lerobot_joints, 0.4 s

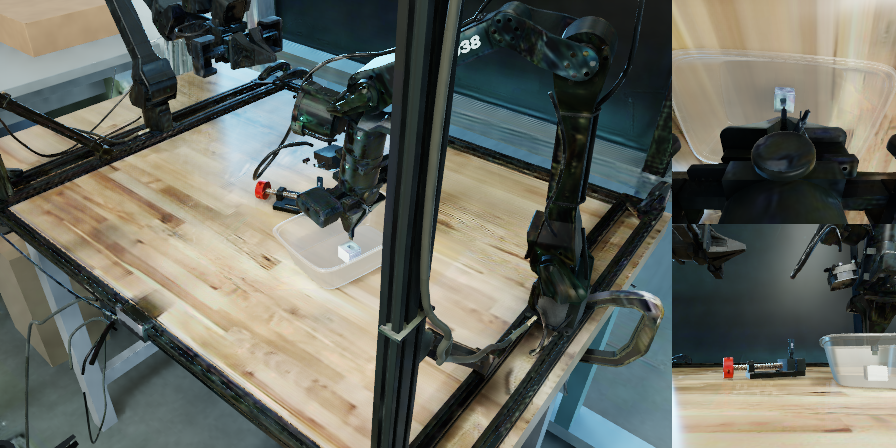R joints 15 96 63 -49 3 22, 312 71 67, 16 -1 -99, 13 99 1, 6. Camera -154 655 601, 53 -62 -58, -76 -65 0
{"j1.pos": 14.6, "j2.pos": 95.6, "j3.pos": 63.2, "j4.pos": -48.7, "j5.pos": 3.4, "j6.pos": 21.8, "grip.pos": 7}

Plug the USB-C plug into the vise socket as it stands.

{"j1.pos": 14.7, "j2.pos": 95.9, "j3.pos": 61.8, "j4.pos": -46.8, "j5.pos": 3.4, "j6.pos": 22.6, "grip.pos": 0}
